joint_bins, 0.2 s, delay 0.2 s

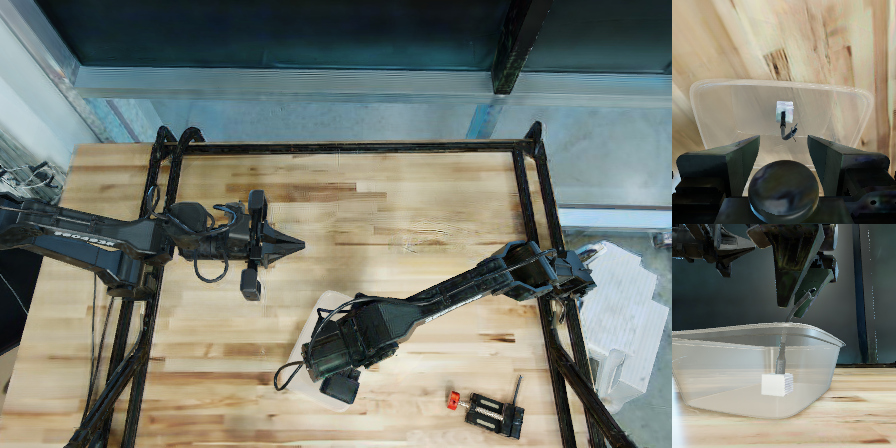R joints 22 131 119 -68 9 41, 459 153 104, 21 -8 -97, 35 94 0, 52. Camera 459 312 1032, 2 -42 -91, -100 -1 -2

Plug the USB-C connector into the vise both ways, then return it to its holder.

135 116 123 125 133 134 176
